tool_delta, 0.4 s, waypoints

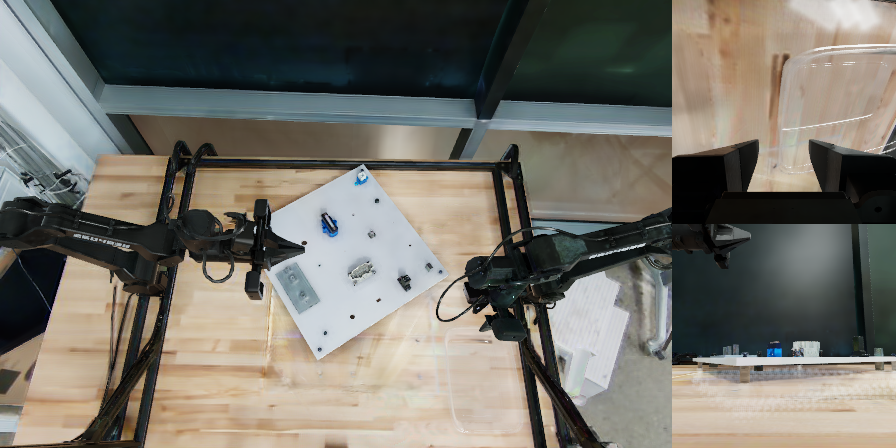R 326 958 217, -24 90 -36, 8 -35 -93, 43. Camera 1050, 0 90 43, 100 -1 0

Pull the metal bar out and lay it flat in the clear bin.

R450403465505468455501
